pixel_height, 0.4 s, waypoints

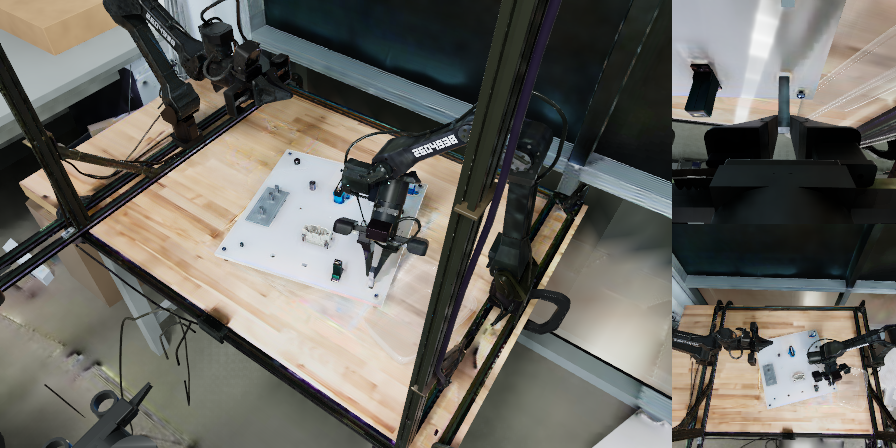R 72 822 618, -22 77 -60, 94 2 -33, 10. Camera 903, 0 74 67, 100 0 0

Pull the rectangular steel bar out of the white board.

R378255086552505475490
